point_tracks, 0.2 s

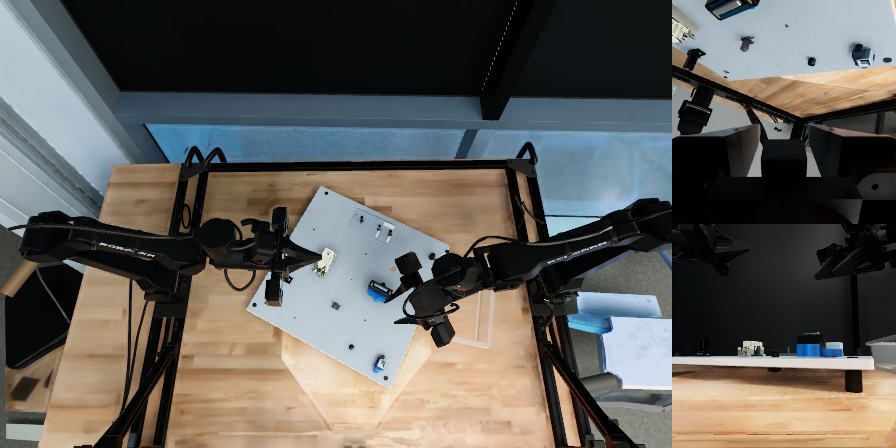R 120 177 894, -77 44 46, 43 89 -14, 41. Camera 1054, -2 -43 -90
0: (446.5, 288.6, 0.839)
1: (387.9, 296.9, 0.899)
2: (401.2, 324.1, 0.890)

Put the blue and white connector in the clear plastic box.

0: (442.4, 302.4, 0.842)
1: (387.8, 312.8, 0.910)
2: (403.7, 337.4, 0.905)
